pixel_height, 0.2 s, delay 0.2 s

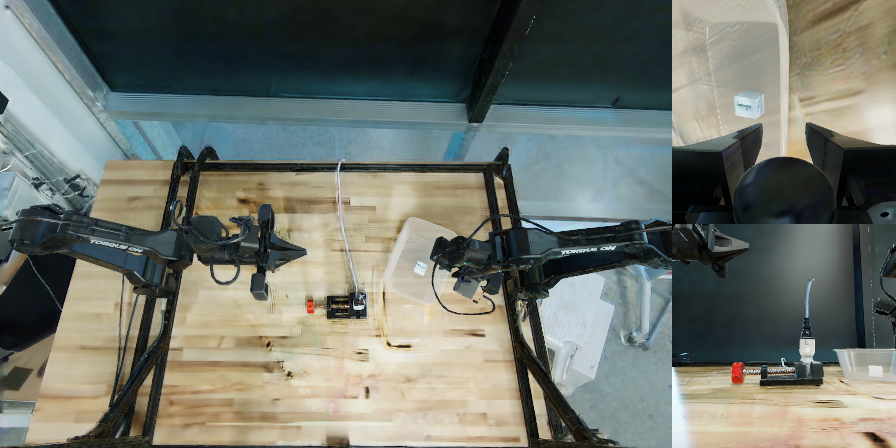R 287 981 332, -35 93 15, 85 38 -36, 37. Camera 1043, 0 91 42, 100 0 0

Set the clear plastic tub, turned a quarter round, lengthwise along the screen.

R446271047500500500485
